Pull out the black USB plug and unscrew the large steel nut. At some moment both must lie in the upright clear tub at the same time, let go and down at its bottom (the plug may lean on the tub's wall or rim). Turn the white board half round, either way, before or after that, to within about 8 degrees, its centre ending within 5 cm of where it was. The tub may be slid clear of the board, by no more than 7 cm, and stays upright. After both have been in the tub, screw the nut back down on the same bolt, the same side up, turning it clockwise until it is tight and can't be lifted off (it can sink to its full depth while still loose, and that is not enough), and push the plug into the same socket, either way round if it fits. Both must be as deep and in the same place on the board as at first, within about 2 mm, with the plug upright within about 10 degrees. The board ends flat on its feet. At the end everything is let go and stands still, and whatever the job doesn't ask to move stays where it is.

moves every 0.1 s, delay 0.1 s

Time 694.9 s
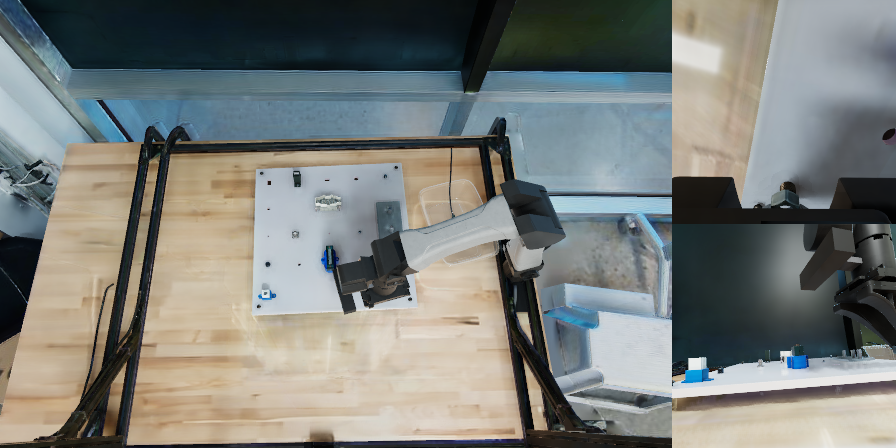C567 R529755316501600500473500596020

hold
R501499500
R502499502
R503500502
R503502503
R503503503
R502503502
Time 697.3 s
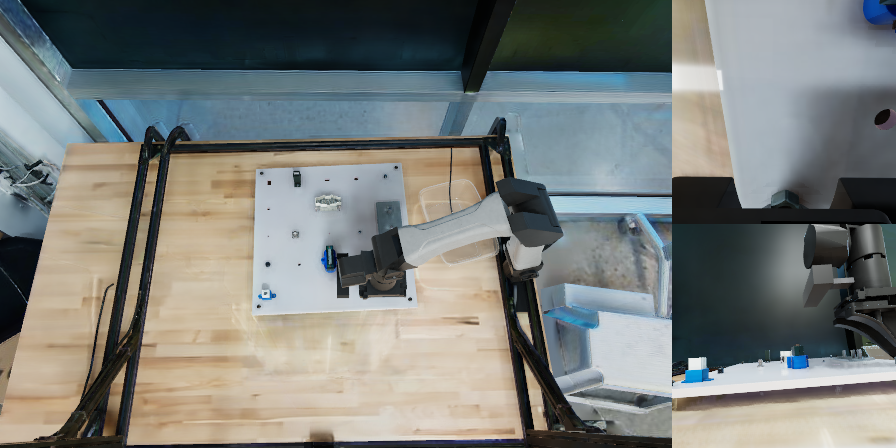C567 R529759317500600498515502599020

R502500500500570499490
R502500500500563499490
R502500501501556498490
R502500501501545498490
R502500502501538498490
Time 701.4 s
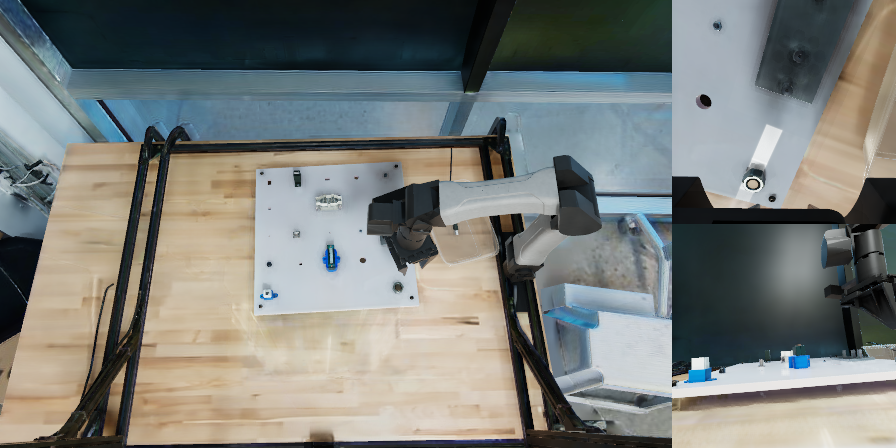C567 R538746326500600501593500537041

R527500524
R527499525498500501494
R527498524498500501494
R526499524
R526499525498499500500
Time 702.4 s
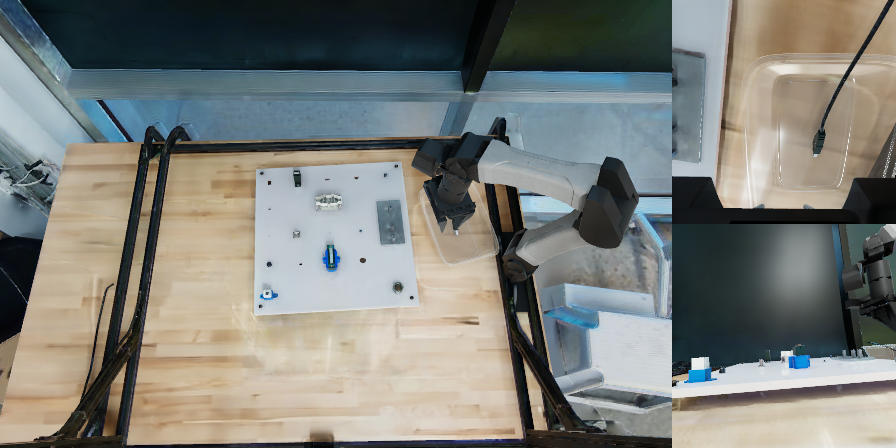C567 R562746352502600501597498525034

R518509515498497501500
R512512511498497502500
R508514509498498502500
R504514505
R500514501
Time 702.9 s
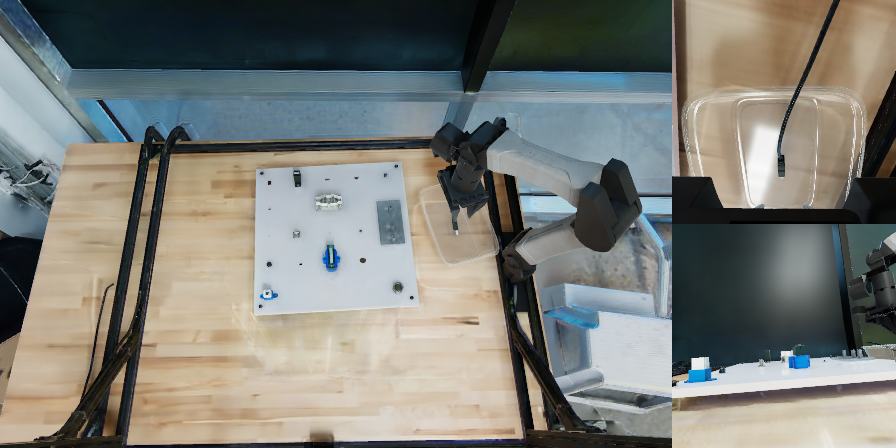C567 R569750358502600501597498524034

R498514499497499501500
R497512498
R497512498497501501500
R497512498497501501500
R497512498497501501500
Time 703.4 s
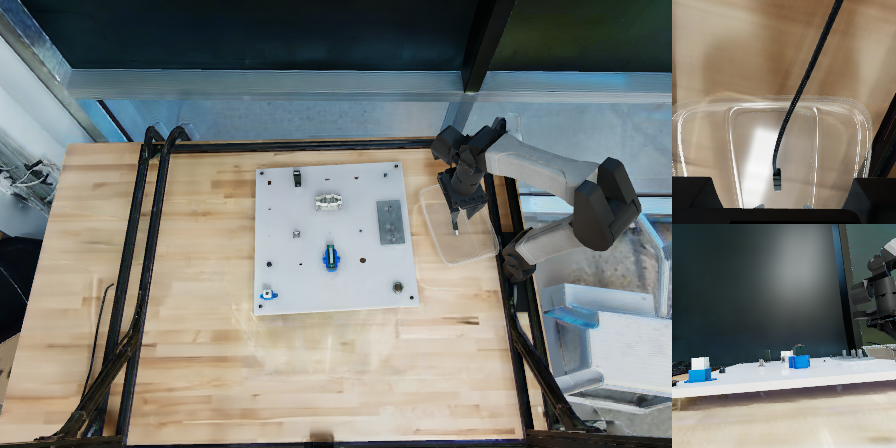C567 R569754358502600501597498524034

R497511498497501501500
R497508498497500501500
R496505498497500501500
R496504498497500501500
R496504498
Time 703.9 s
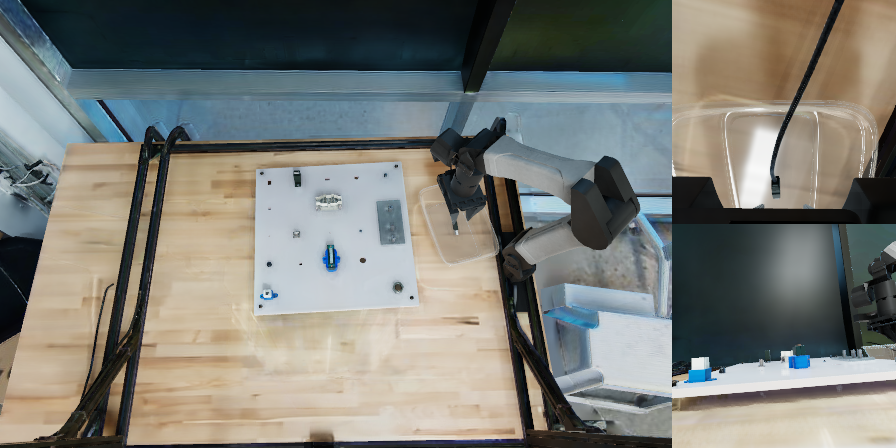C567 R569756359502600501597498524034

R496504498
R496503498
R496502497
R497501498
R497501498
R498500498
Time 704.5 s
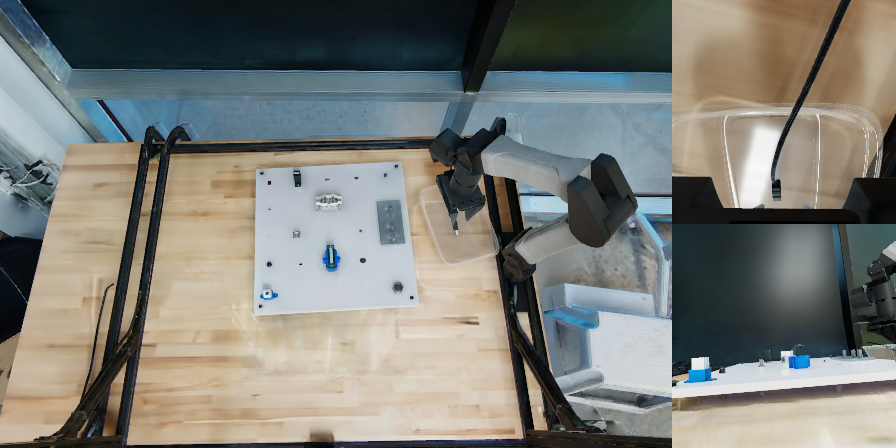C567 R569757359502600500597498524034

R499500498
hold
hold
hold
hold
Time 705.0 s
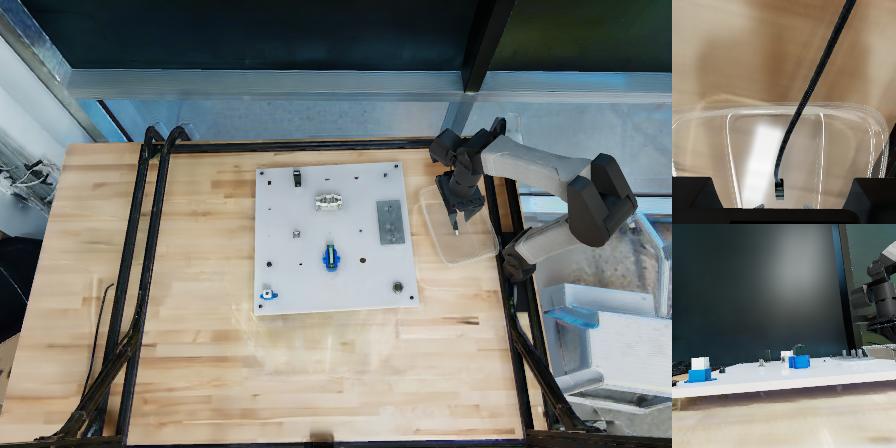C567 R569757358501600499597499524034

R499505499502499500500
R498509498504498500500
R499507498504499499500
R499506499503499499500
R499505502503500499500
R500506502503500499500
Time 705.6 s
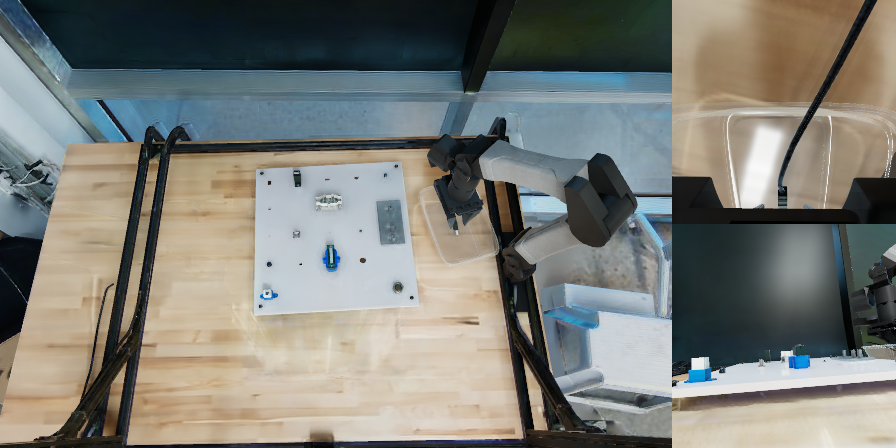C567 R568760357500600500597500526034

R501507501
R501508500
R501508500
R501506500
R501503501
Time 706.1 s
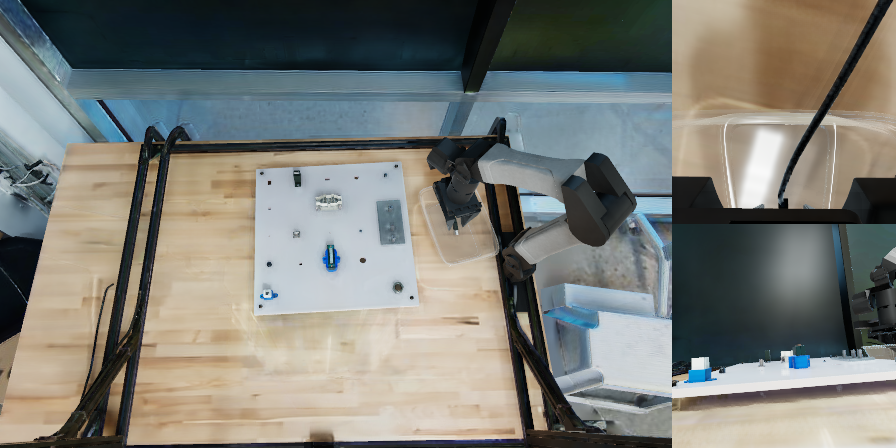C567 R568763357500600501597500526034

hold
hold
hold
R500501501502501498466
R500500501501501499466
R500500501501501499480
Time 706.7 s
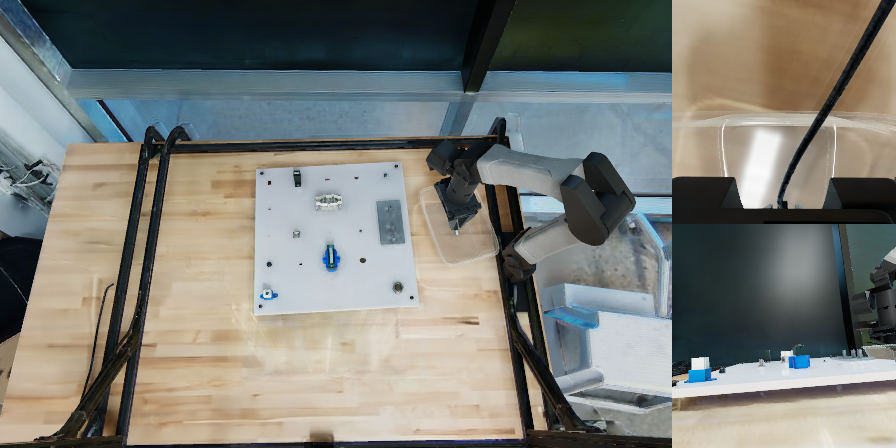C567 R568764357501600502597499526006

R500500501501500500494
R500500501500500500494
R500500500500500500494
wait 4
R500480500502497502494
R500461500503495503494
R495445504506492507494
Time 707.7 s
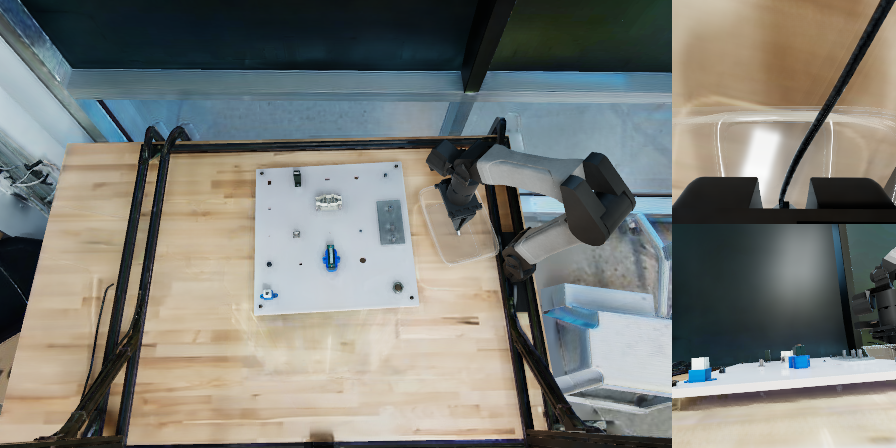C567 R571760354505600499597496526006

R484439513510490512494
R476447515510486513494
R471457514510484513494
R464468514510482514494
R459474514509481514494
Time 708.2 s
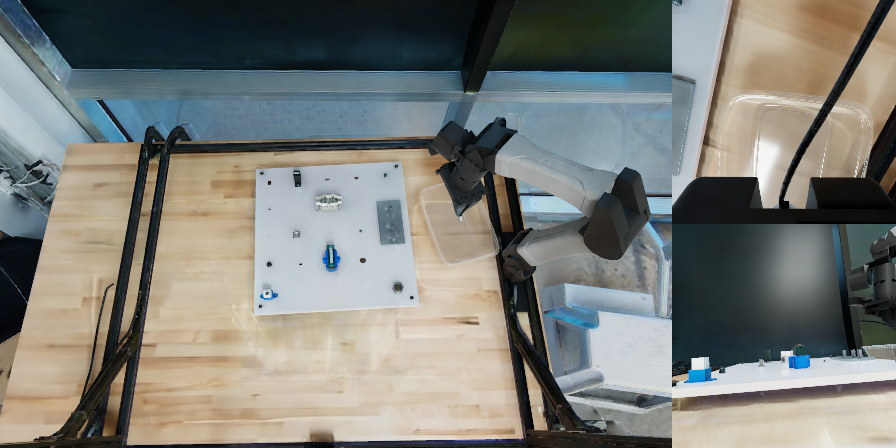C567 R563743360492599511592503539006

R466480511507485512494
R465482511506484511494
R462483511507483512494
R464484510506484511494
R463483509506484511494
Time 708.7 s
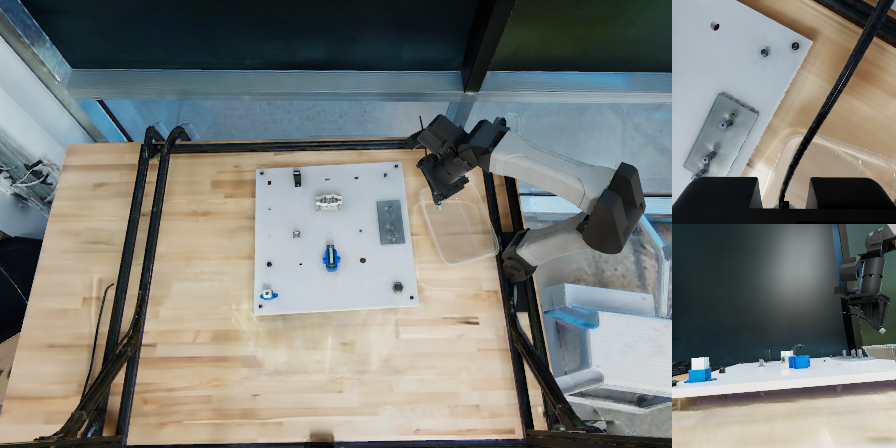C567 R550740365476595518582510556006

R460484511507483512494
R464485510506484511494
R463486510506483510494
R459486511507482511494
R461486510506484511494
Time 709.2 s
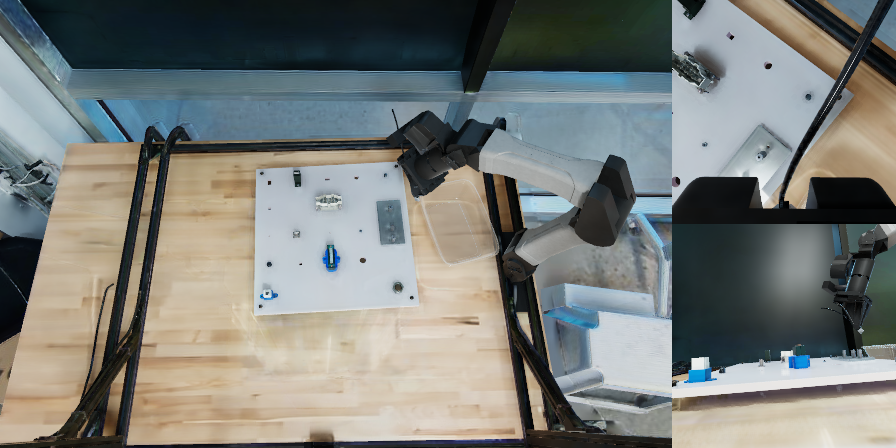C567 R536738370462590521570513570006

R462487509506483510494
R458488511507482511494
R460488510507483511494
R461489509507482511494
R458489510507482511494
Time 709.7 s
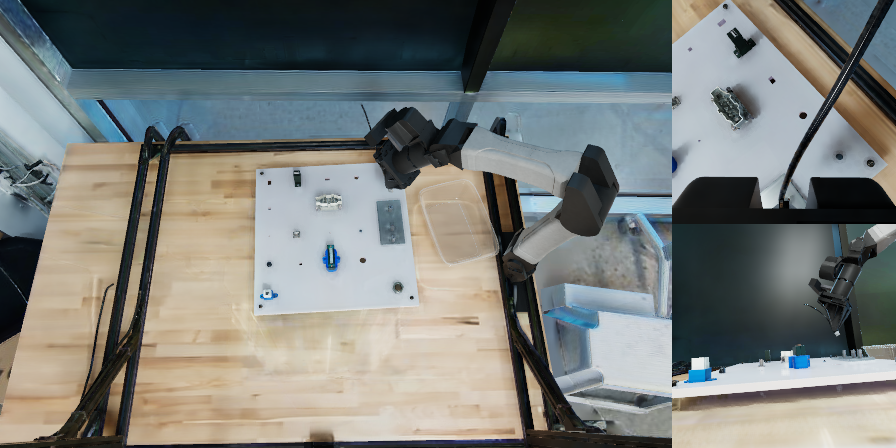C567 R522739374448583521555514582006

R460488509507483510494
R459489508507482510494
R457488510508481512494
R460487509507483511494
R460488508507482510494
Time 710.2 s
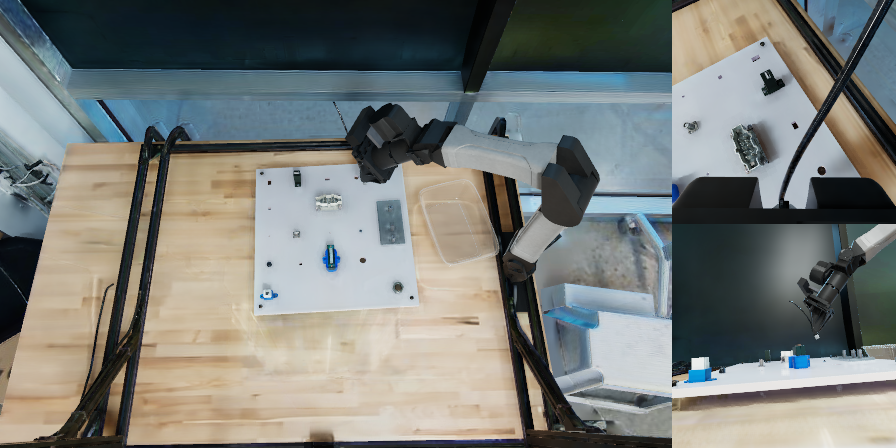C567 R507739380435574517538513591006

R456488509508481511494
R459487509508482511494
R459489508508482511494
R456489509509482511494
R461488508508484510494
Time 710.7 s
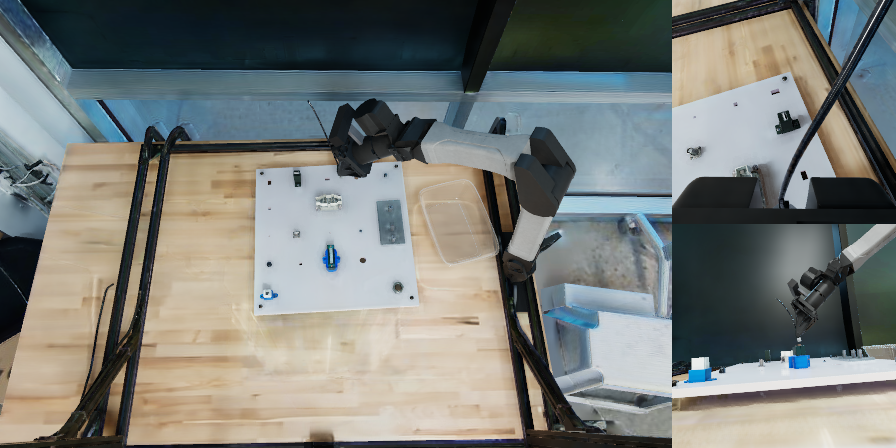C567 R492739385424565511521508598006

R463491507507485509494
R465491507506486508494
R465491507505488508494
R474490504504490507494
R477490503504491506494
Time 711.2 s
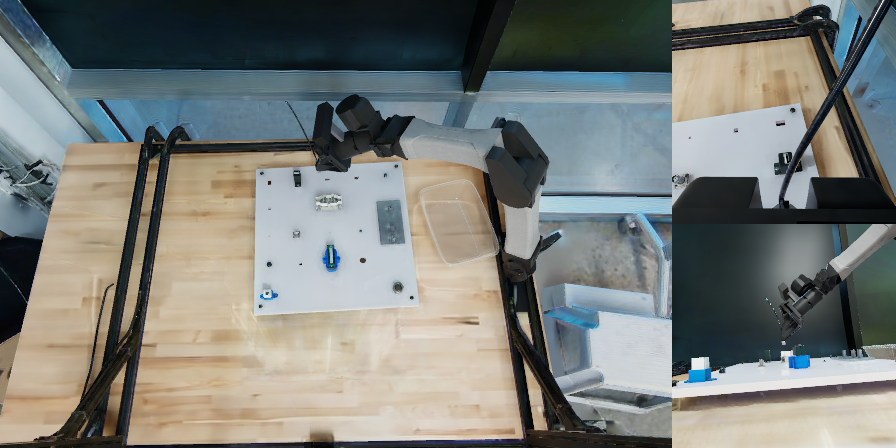C567 R481741388419559505509504600006

R479490503504492505494
R479490503504493505494
R481491503503494505494
R482491503503495505494
R483490503503495505494
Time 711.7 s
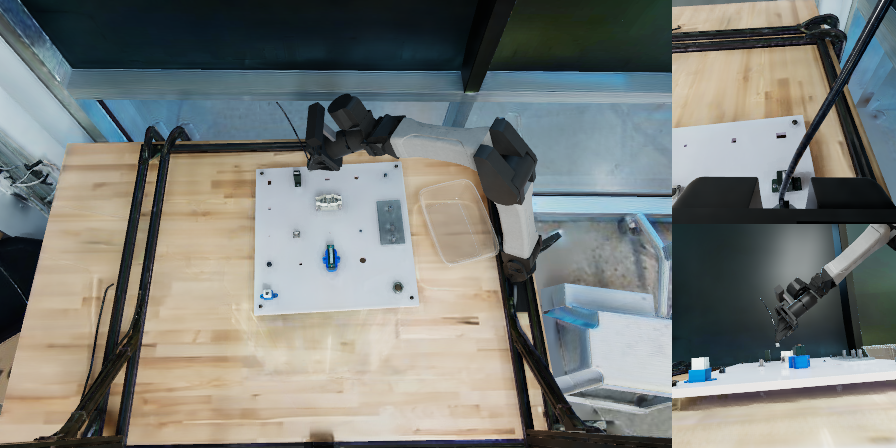C567 R476742389418557503505502600006

R483491503503495504494
R483491502503494504494
R486490502503495504494
R489490500502495504494
R491489501502496504494
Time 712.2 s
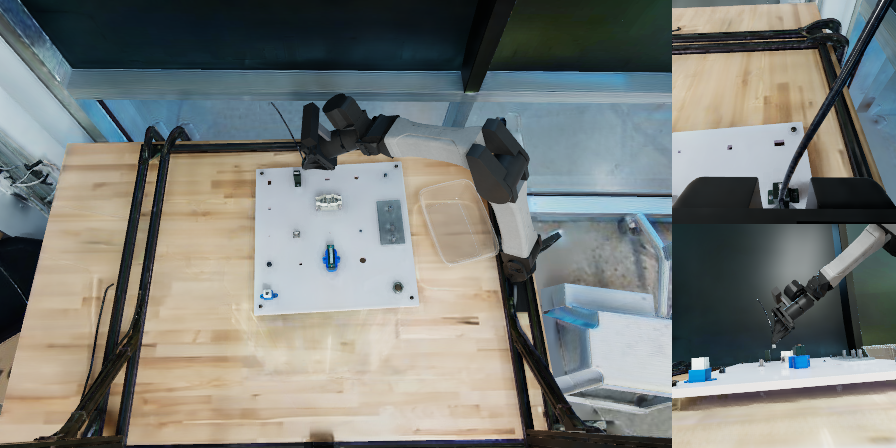C567 R474743390417556502503501600006

R491488501502496503494
R491489501502496503494
R492489501502496503494
R495492500501497502494
R497496499
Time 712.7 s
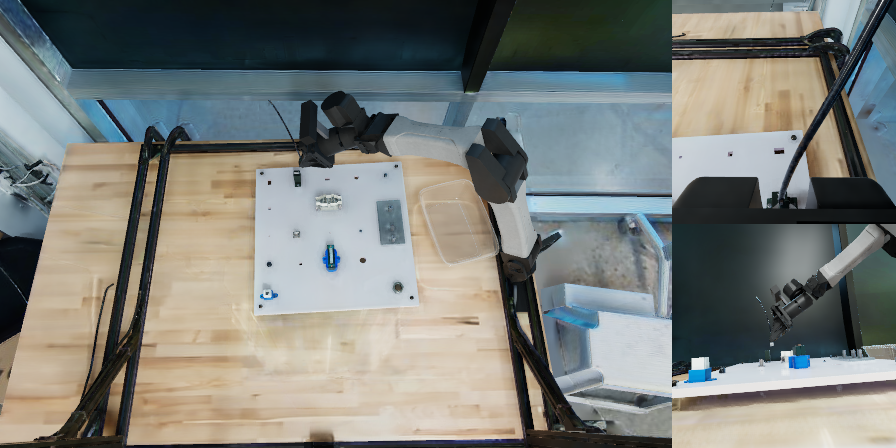C567 R472740390416554500500500600006

hold
hold
hold
hold
hold
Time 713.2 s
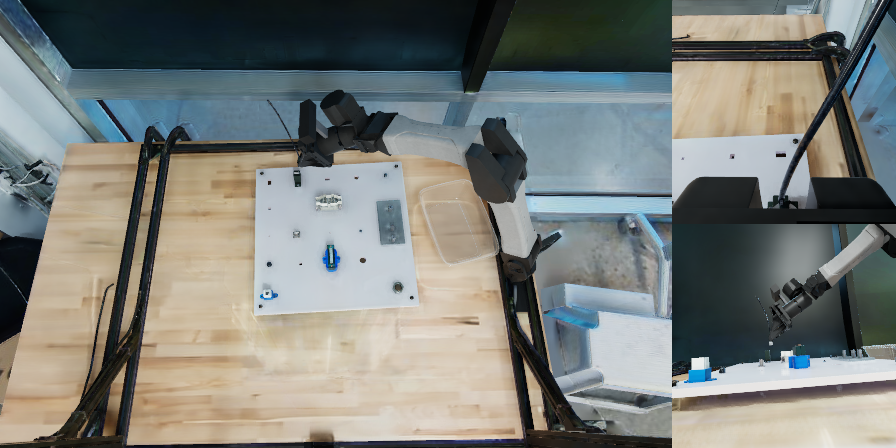C567 R471740390416554499499500600006

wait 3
R498502499
R495503499501500501494
R495504499
R494504499500499501494
R494505499500499501494
R494504500
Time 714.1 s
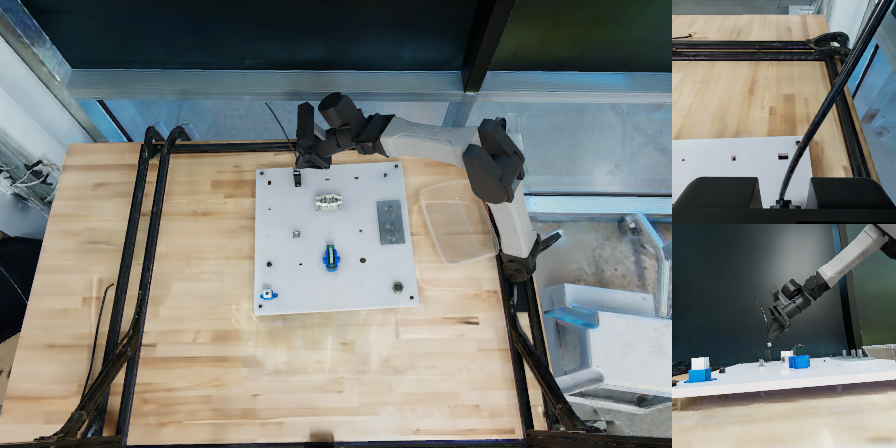C567 R470742389415553499498500600006

R496501499
R497499500
R497497500
R497497500
R498498500
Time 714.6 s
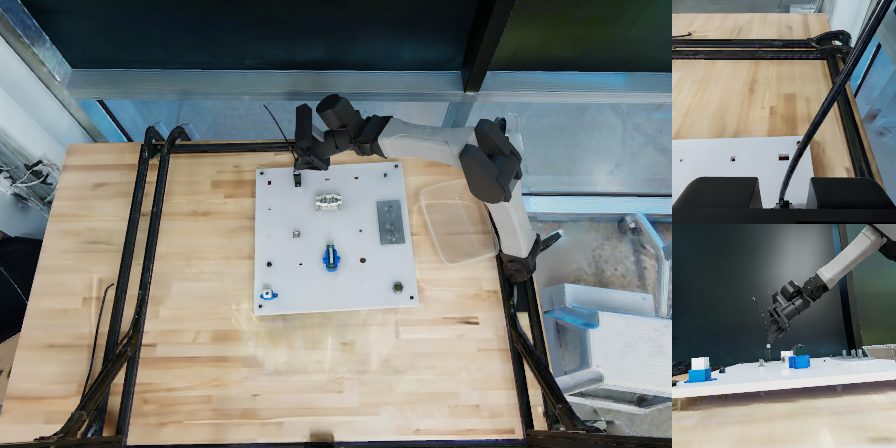C567 R469742389415553498498500600006

hold
hold
hold
hold
R501502500
R502504500
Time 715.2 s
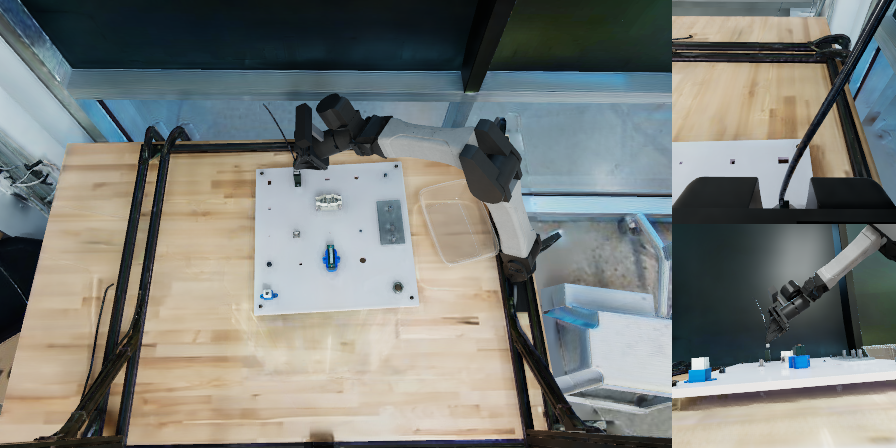C567 R468742389415552498497499600006

R502506499
R503509499
R504511498
R505514498
R505516498
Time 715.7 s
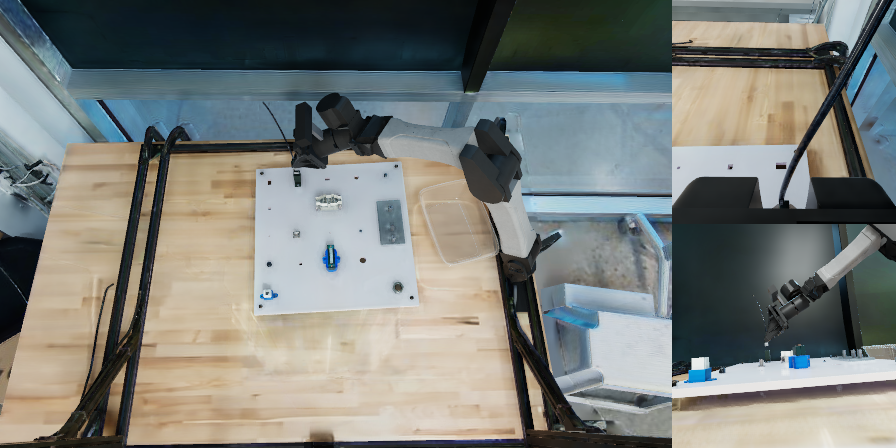C567 R467741390413550499497498600006

R506518497
R507518497498500497494
R507517496498500497494
R508517496498500497494
R509518496497500496494
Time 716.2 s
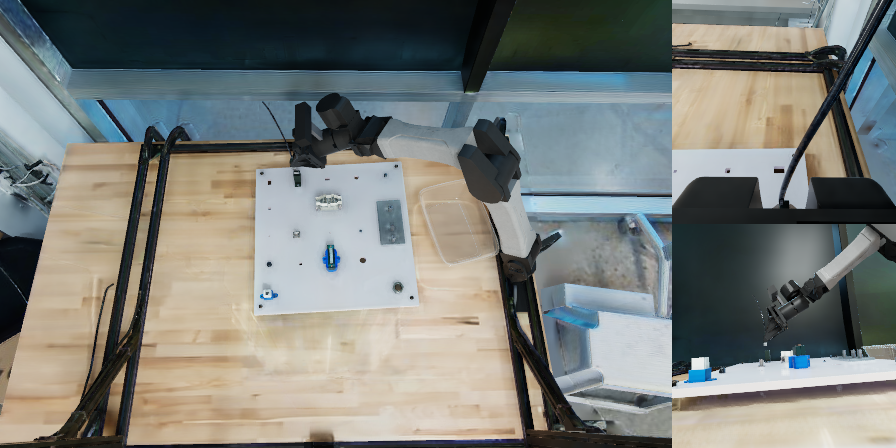C567 R466741390413549499497497600006

R509518496497500496494
R509518496497501496494
R508514497498501496494
R505507499
R503503500
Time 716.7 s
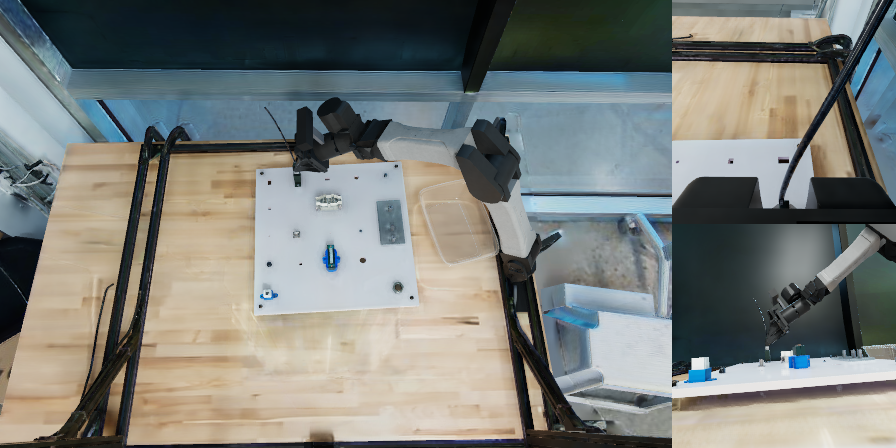C567 R468744389414551498497499600006

R503503500
R503503500
R502503500
R502503500
R502503500
R502503500
R502502500
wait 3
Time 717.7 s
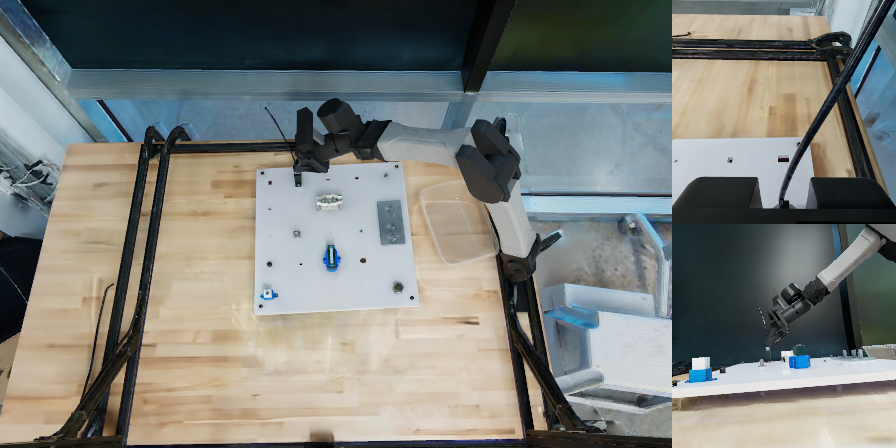C567 R469745389414552499498499600006

R505513498498500497494
R508525496497501493494
R512537495496501490494
R516548493495501488494
R520558492493501485494
R524568489492502483494
R523567490492502483494
R523566490492501483494
R523566490492501483494
R523565490492501483494
R523565490492501483494
R523565490492501483494
R523565490492501483494
R523565490492501484494
R523565490492501484494
R523565490492501483494
R523565489492501483494
R523565490492501484494
R523565490492501483494
R523565490492501483494
R523565490492501483494
R523565490492501483494
R522565490492501484494
R522565490492501484494
R523566489492501483494
R523566490492501483494
R523566490492501483494
R523565490492501483494
R523565490492501484494
R523566490492501484494
R523566489492501483494
R523566489492501483494
R523565490492501483494
R523566490492501483494
R523566490492501483494
R523565490492501483494
R523566490492501483494
R522565490492501483494
R523566490492501483494
R522566490492501483494
R522566489492501483494
R523566490492501483494
R523566490492501483494
R522566490492501483494
R522566490492501483494
R522566490492501484494
R523566490492501483494
R523566489492501483494
R523566489492501483494
R523566490492501483494
R523566490492501483494
R522566490492501484494
R522566490492501484494
R523566489492501483494
R523566489492501483494
R517554492494501487494
R511542494496500491494
R507529495497500494494
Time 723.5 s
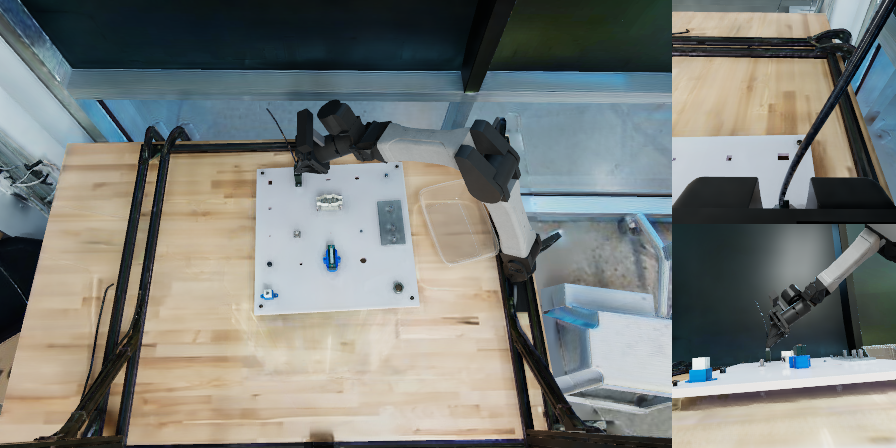C567 R469746389414552499498498600006

R503517497498500497494
R501509497499499499494
R499501498500499500494
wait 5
R499502499
hold
hold
hold
R504514498499500497494
R508526496497501493494
R513538494496501490494
R517550493494501487494
R521559492493502485494
R525568490492502483494
R525567490492502483494
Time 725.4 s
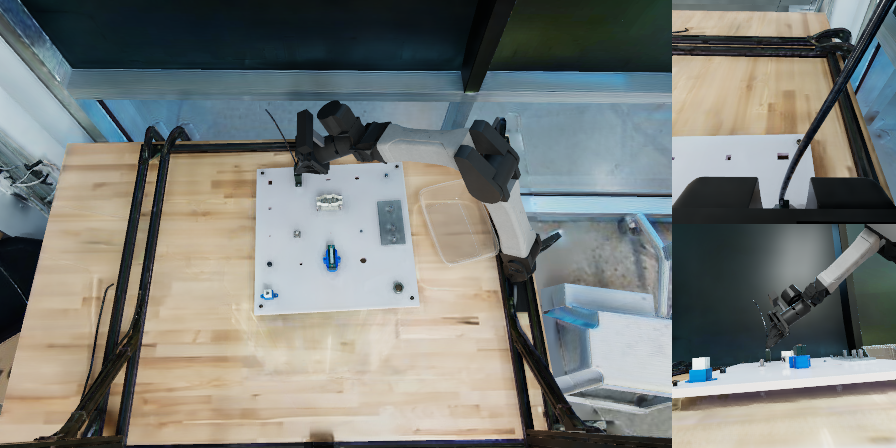C567 R469747389415552499498498600006

R524566489492502483494
R524566489492502483494
R524565489492502483494
R524565489492502483494
R524565489492502483494
R524565489492502483494
R524565489492502483494
R524565489492502483494
R524565489492502484494
R524565489492501484494
R524565489492501483494
R524565489492502483494
R524564489492502484494
R524564489492501484494
R524564489492501483494
R524564489492501484494
R524564489492501484494
R524564489492501484494
R524564489492501484494
R524564489492501484494
R524564489492501484494
R523564489492501484494
R523564489492501484494
R523564489492501484494
R524564489492501484494
R523564489492501484494
R523564489492501484494
R523564489492501484494
R523564489492501484494
R523564489492501484494
R523564489492501484494
R523564489492501484494
R523564489492501484494
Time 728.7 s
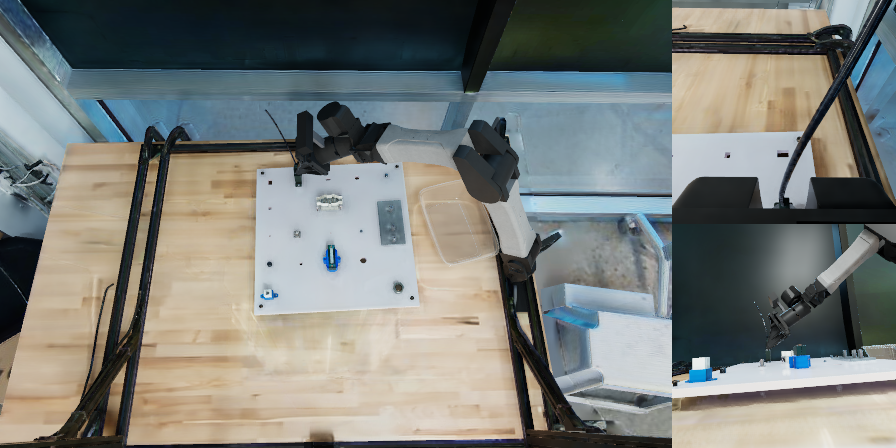C567 R469748389415553499498498600006

R523564489492501484494
R523564489492501484494
R523564489492501484494
R523564489492501484494
R523564489492501484494
R523564489492501484494
R523564489492501484494
R523564489492501484494
R523564489492501484494
R523564489492501484494
R523564489492501484494
R523564489492501484494
R523564489492501484494
R523564489492501484494
R523564489492501484494
R517551491494501488494
R512536493495500491494
R508525495497500494494
R503512497499500498494
R501504498500500499494
R499496499500499501494
R499497499
R499497498
R499497498
R499497498
R499497498
R499497499
R499497499
R499497499
R499497499
R499497499
R499498499
R499498499
R499498499
R500496499500500501514
R500494499500500501506
R500494499500500501523
R500495504502502501512
R500495504502502501510
R500495508503503501500
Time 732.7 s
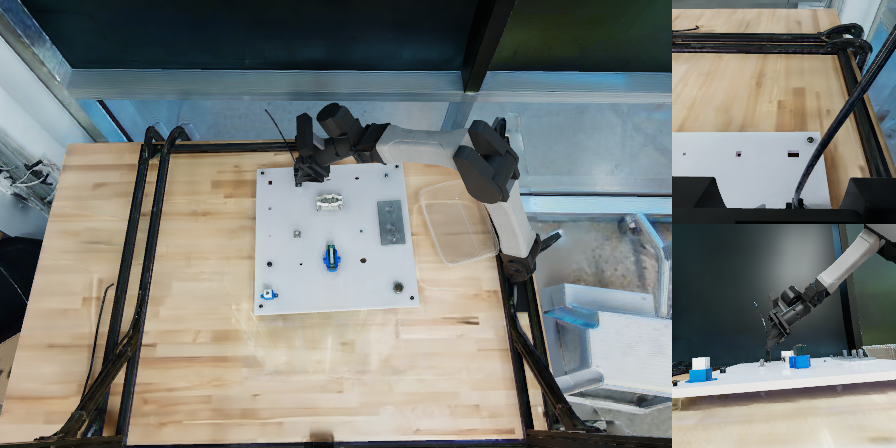C567 R469748387415553495495501600031

R500495508503503501500
R500495507502503501500
R500495507502503501504
R500495505
R500495503
R499494501
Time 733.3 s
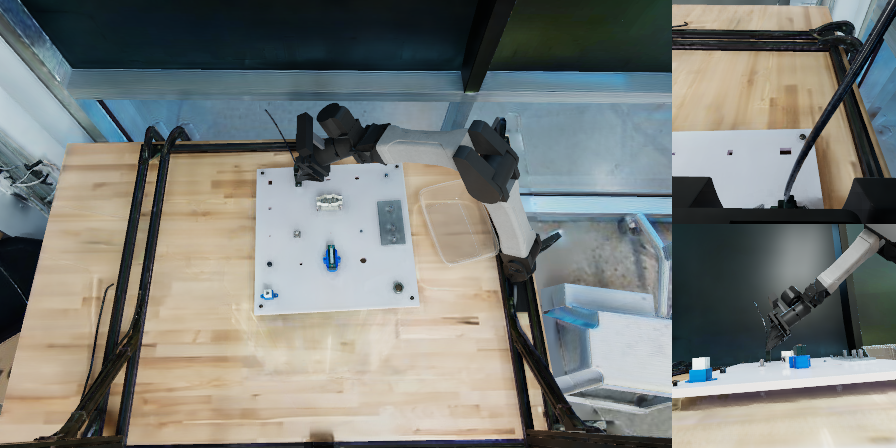C567 R469749389416554499498498600034

R499494500
R499494499
R508491499500499501508
R517487499500499501508
R525480498500498501517
R531475501500498502512
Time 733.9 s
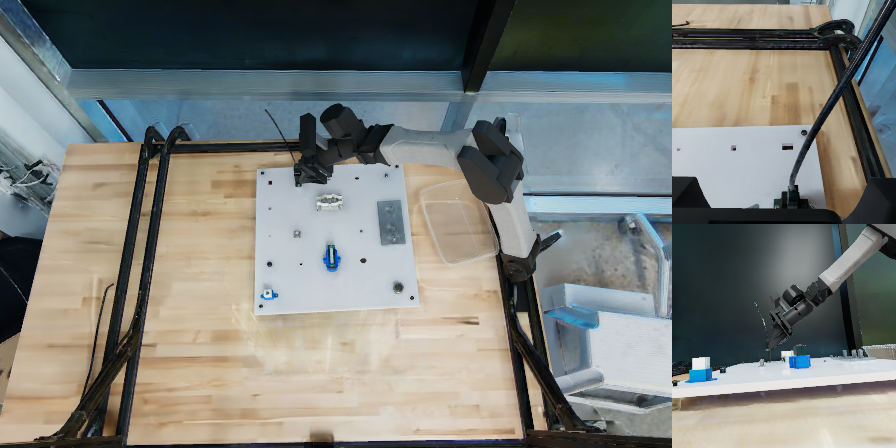C567 R473746387416554499498499600048

R536471502501498502525
R540470500501498501517
R527480499501497501509
R512489499501497501500
R503500498501497500500
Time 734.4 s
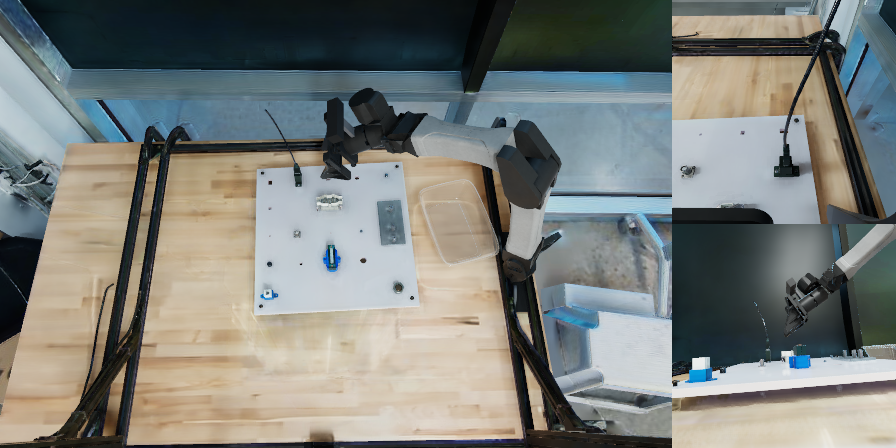C567 R485735389414552501500499600074

R502506497500497499500
R502505497500497499500
R501504498500497499500
R501503499
R500502500
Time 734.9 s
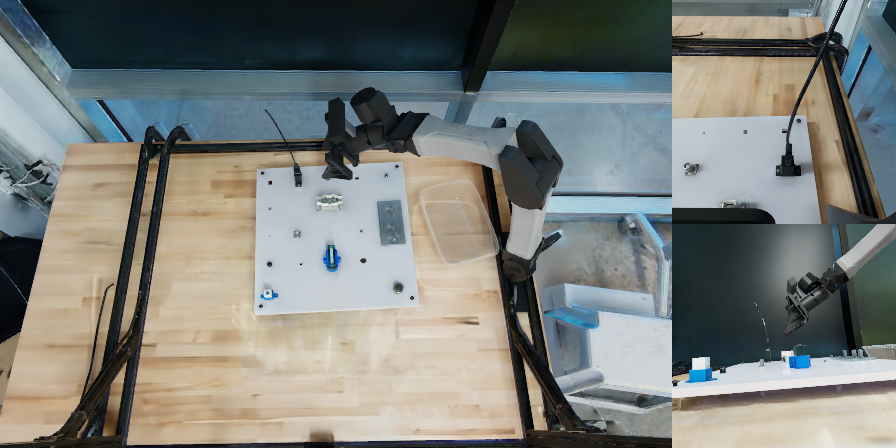C567 R486736388415552499498499600074

hold
R500502501
R500501502
R500501502
hold
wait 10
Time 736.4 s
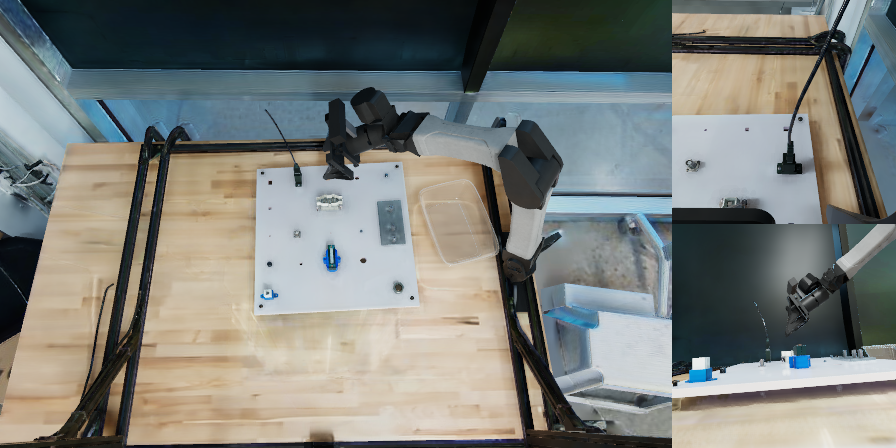C567 R486737388415553498497499600074

hold
R499498500
R499498500
R499498500
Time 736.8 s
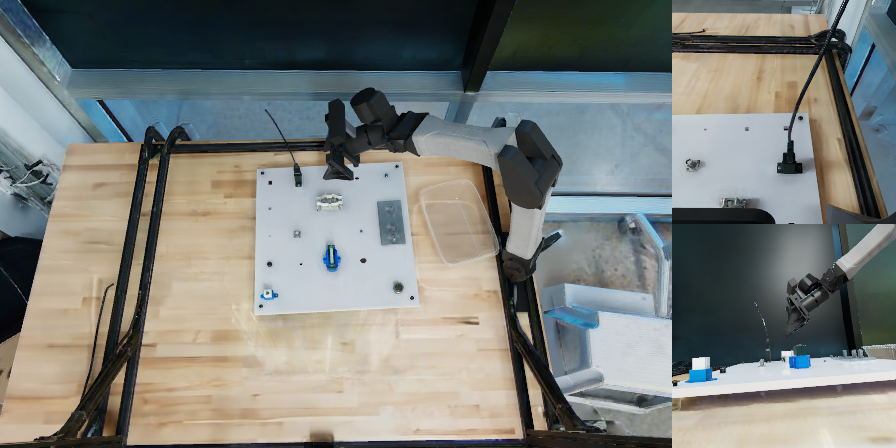C567 R486737388415553498497499600074

done
